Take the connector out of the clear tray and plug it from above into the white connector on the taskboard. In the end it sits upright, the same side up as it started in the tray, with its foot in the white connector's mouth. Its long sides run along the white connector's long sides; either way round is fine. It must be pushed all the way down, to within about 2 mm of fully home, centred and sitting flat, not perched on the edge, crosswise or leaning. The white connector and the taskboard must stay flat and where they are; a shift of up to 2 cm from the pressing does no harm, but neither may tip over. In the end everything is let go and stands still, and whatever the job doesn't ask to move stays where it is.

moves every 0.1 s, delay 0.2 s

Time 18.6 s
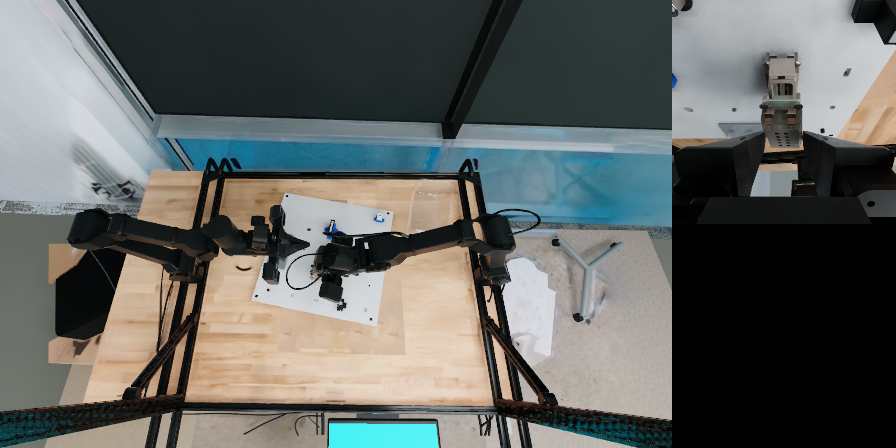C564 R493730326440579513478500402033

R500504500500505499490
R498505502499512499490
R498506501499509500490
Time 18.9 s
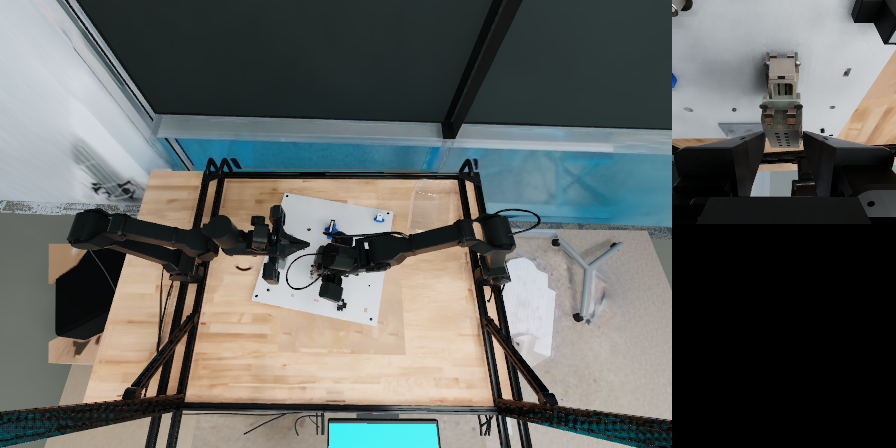C564 R493731326440579514478500403033

R499507501
R500507501
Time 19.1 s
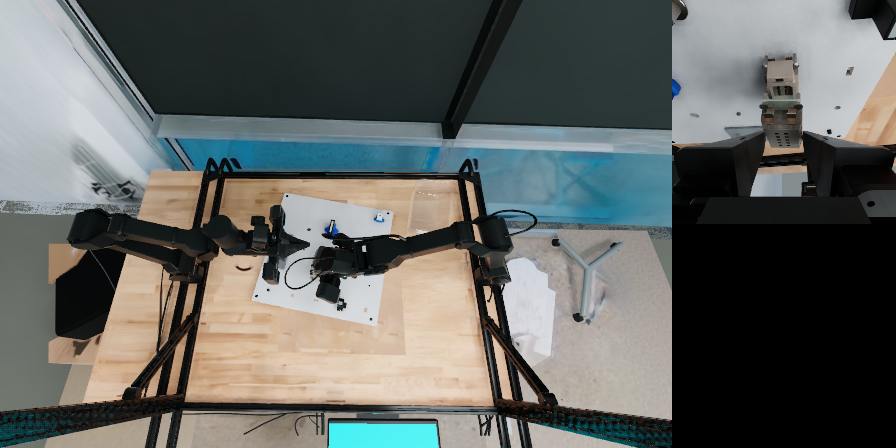C564 R493732326442580518470500405033

R500506499
R500507499
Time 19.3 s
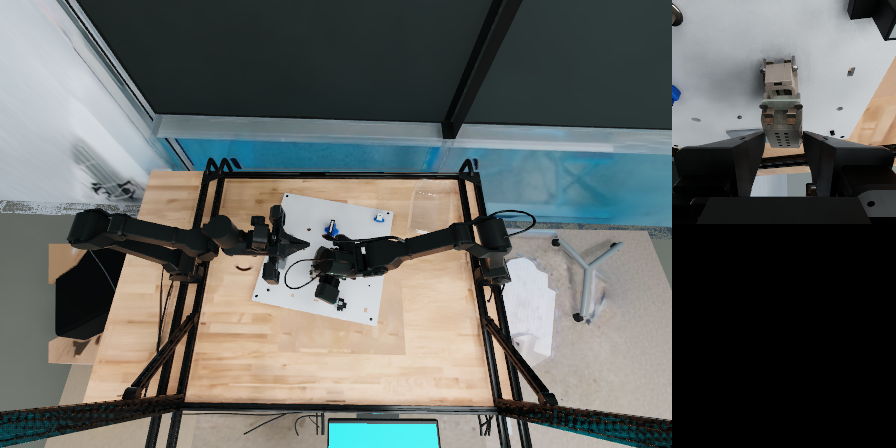C564 R493733326442579519468499405033

R500507500
R500505501
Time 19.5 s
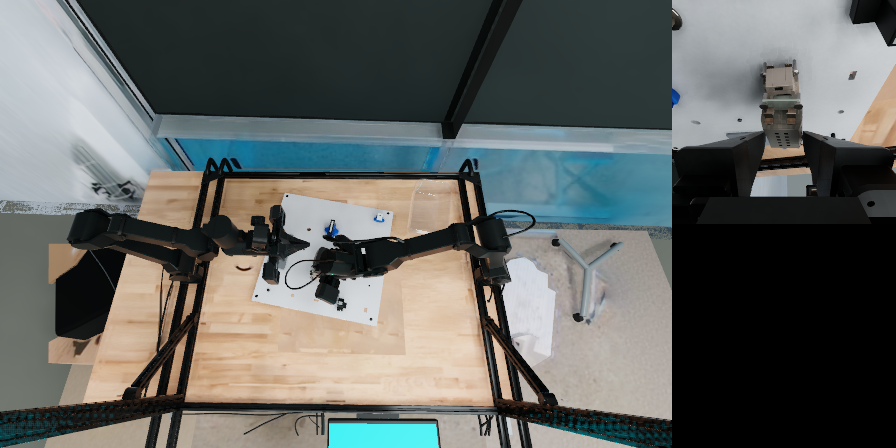C564 R493734327442579519468499405033

R500506501
R500507501
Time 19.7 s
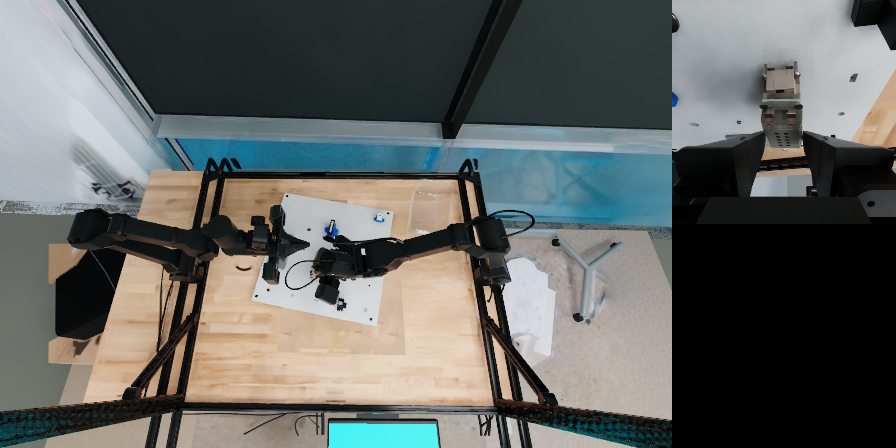C564 R493735327442579519468499405033

R500505500
R500503499
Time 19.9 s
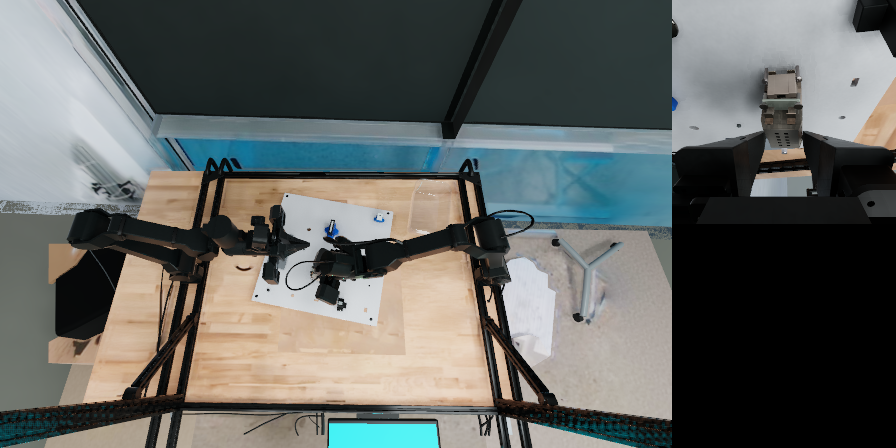C564 R493737327442579519468499405033

R500502500
hold
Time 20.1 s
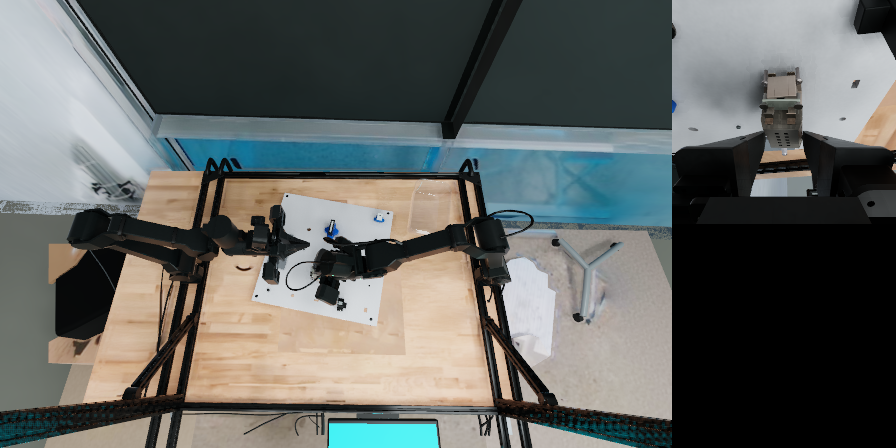C564 R493737327442579519468499405033

hold
R500501500501500500515
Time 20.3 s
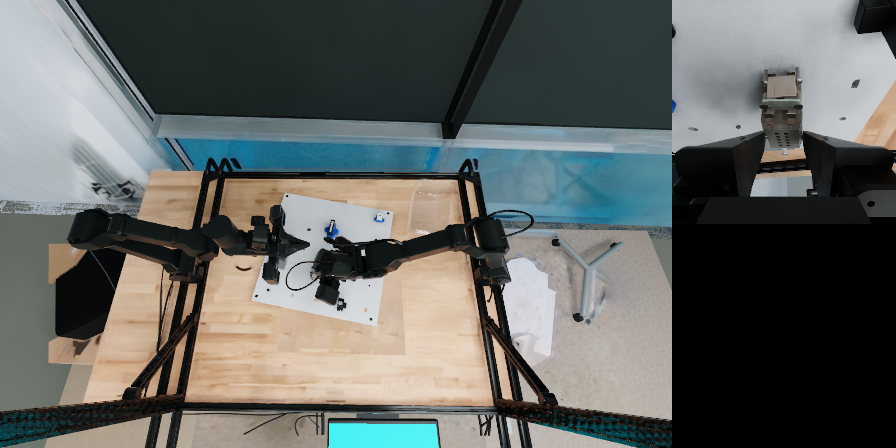C564 R493737327442579519468499405033

R500501500500500499515
R501502500500500499514
hold
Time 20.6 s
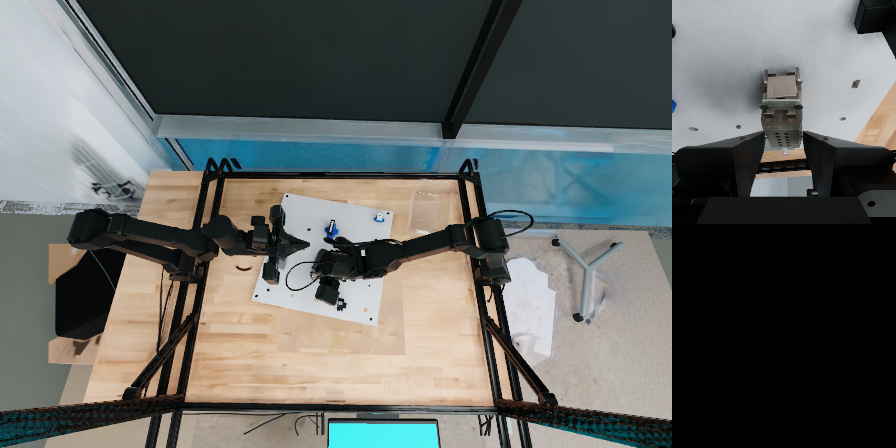C564 R493737326442579519468500405039

hold
hold
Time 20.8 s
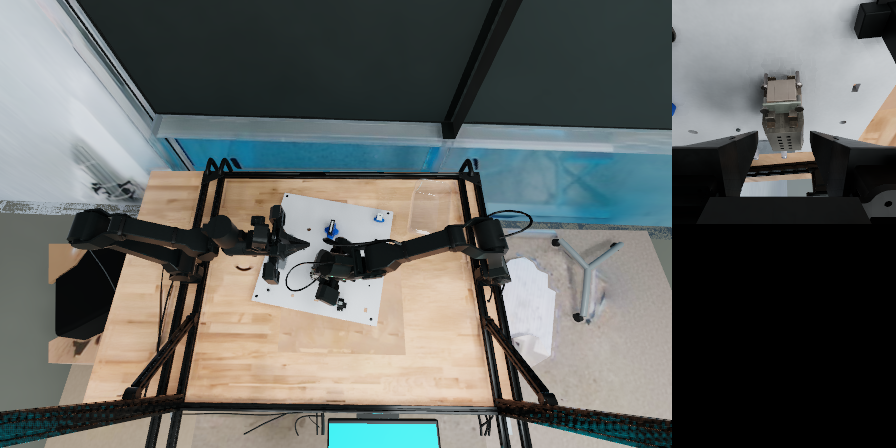C564 R493738326443580519469500405047

hold
R505485500500500500532
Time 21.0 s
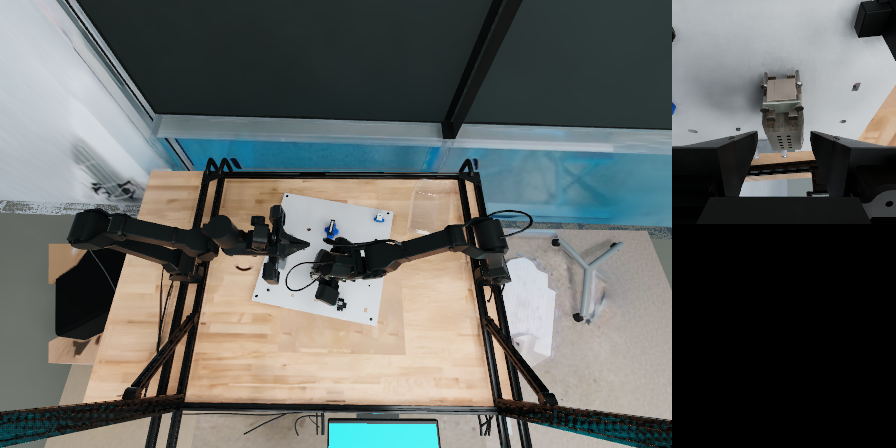C564 R493738326442580519468500405048

R509470498500500500532
R519459497500500500521
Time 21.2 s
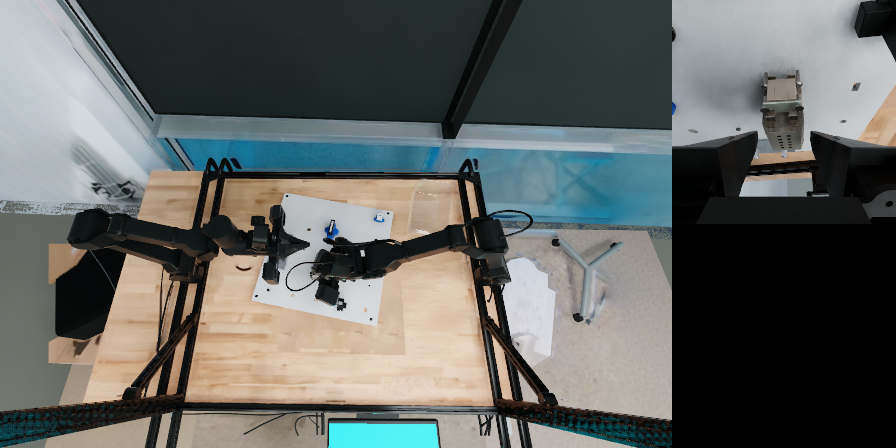C564 R493737326443580519468500405053

R528456494
R529463495
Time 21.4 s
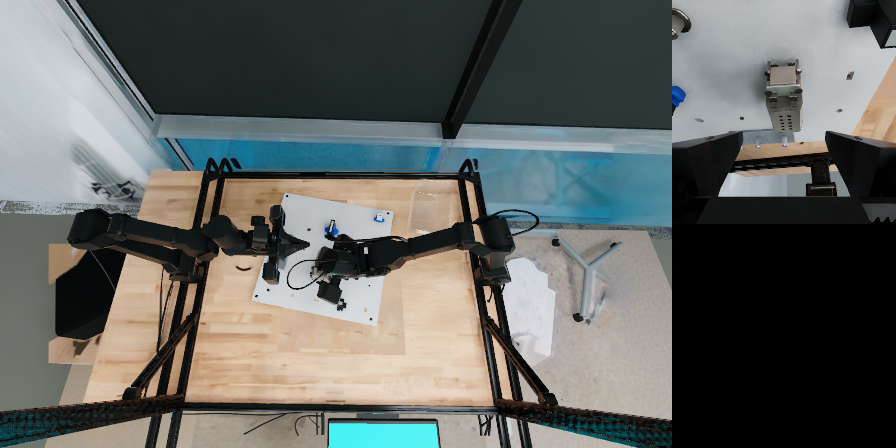C564 R496730326442580519469500405077

R526472496
R514487498
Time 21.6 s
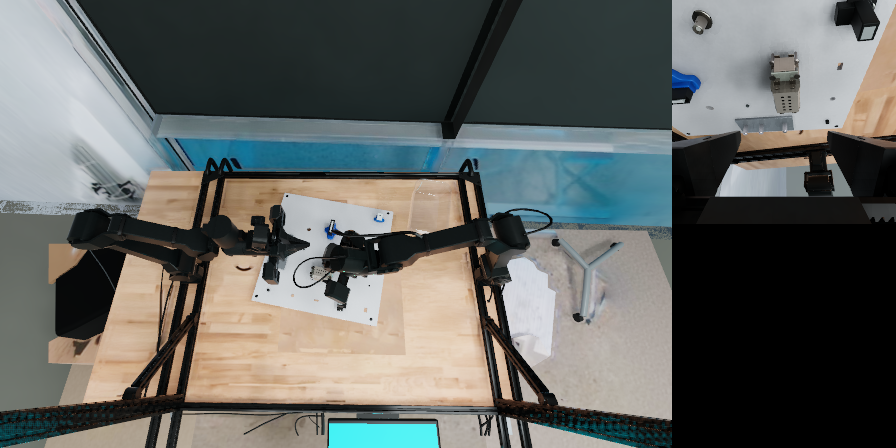C564 R501721325442579519469500405079

R505497500
hold
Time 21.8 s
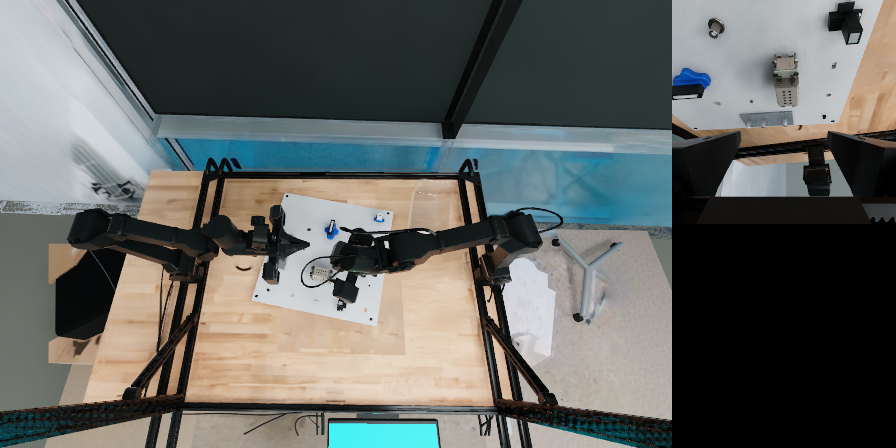C564 R505716324442579519469500405079

hold
hold
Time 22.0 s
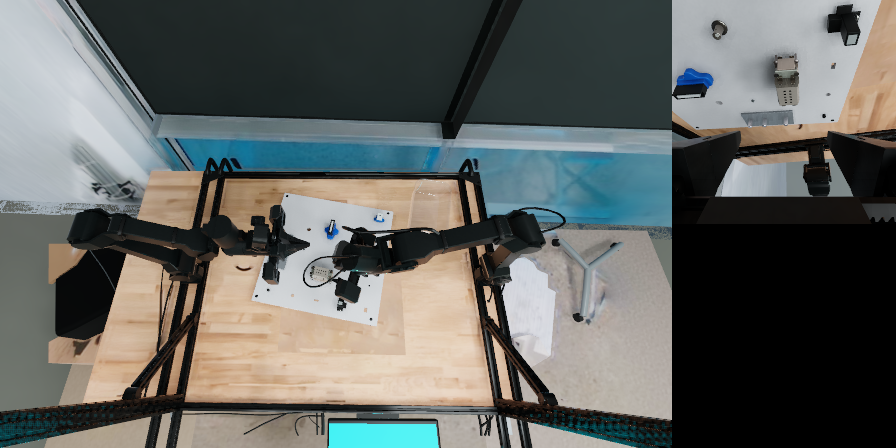C564 R506716324442579519469500405079

hold
hold
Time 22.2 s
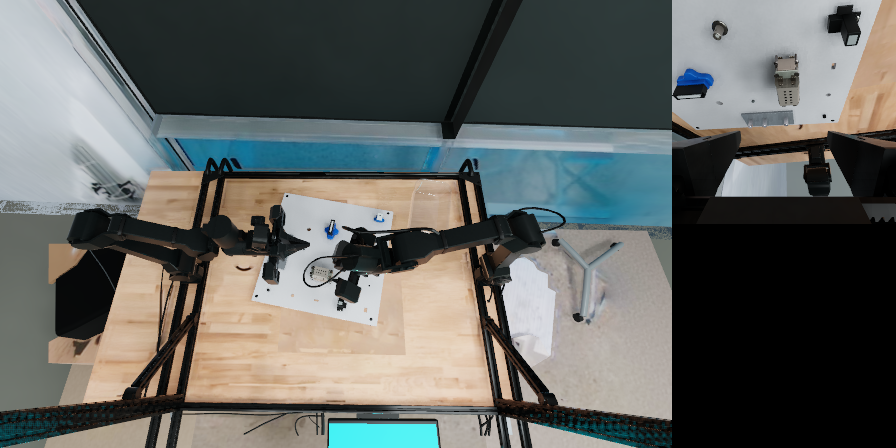C564 R506716324442579519469500405079

hold
hold
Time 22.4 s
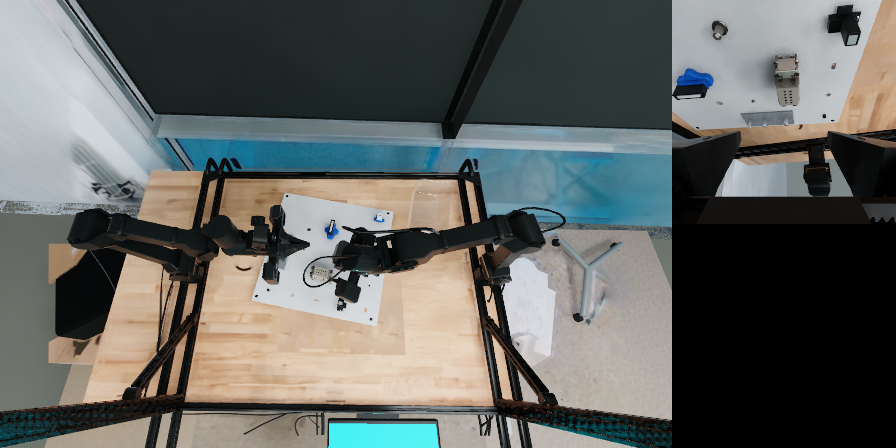C564 R506716324442579519469500405079

hold
hold
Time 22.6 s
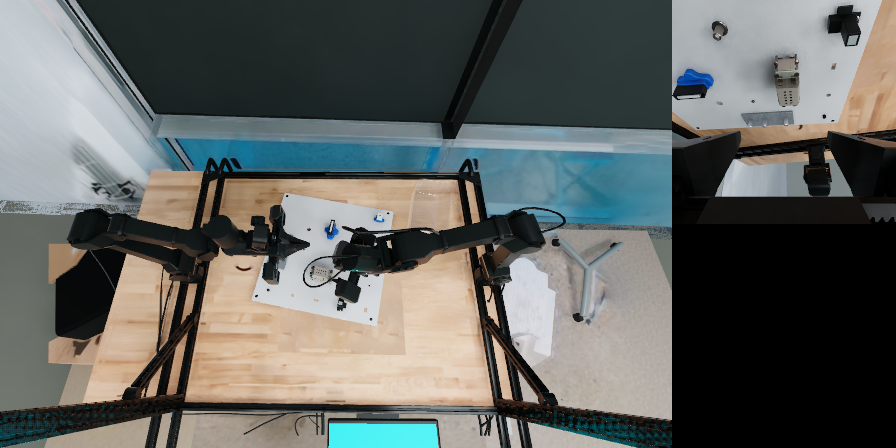C564 R506716324442579519469500405079

hold
hold
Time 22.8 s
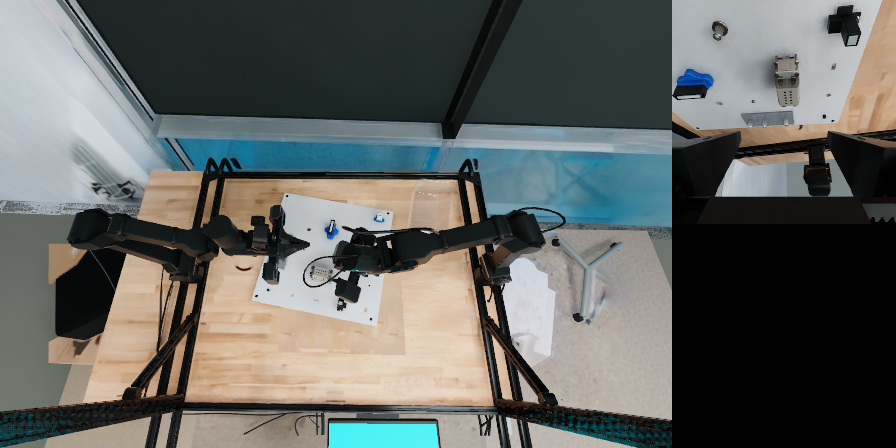C564 R506716324442579519469500405079

hold
hold
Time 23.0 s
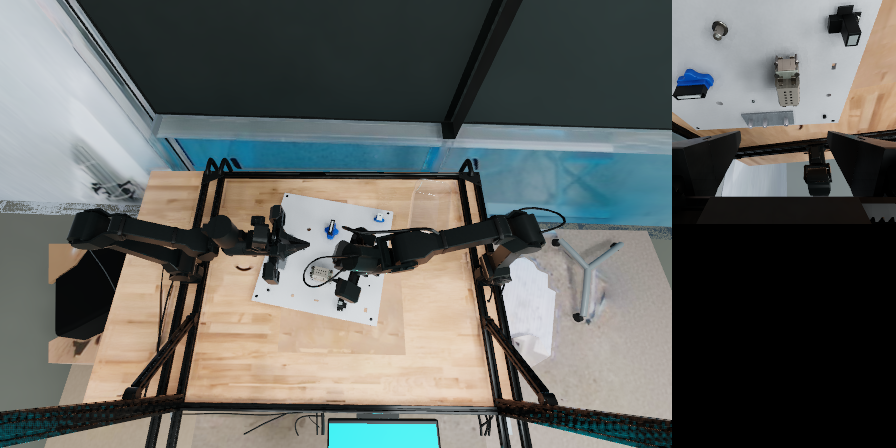C564 R506716324442579519469500405079

hold
hold
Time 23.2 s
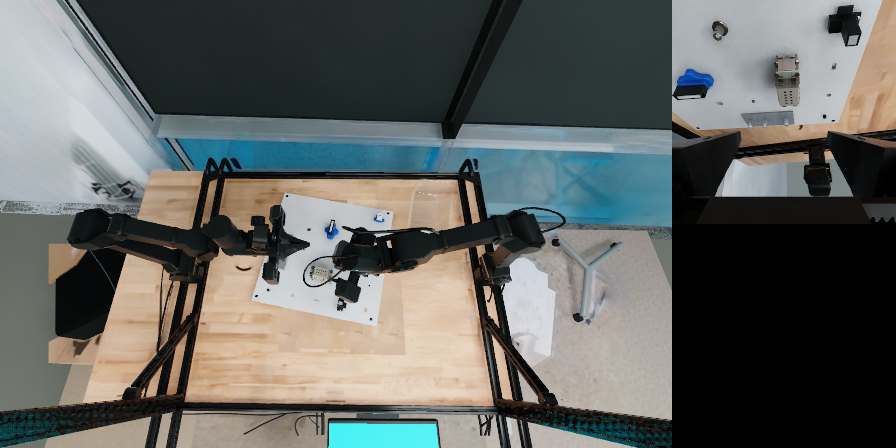C564 R506716324442579519469500405079

done
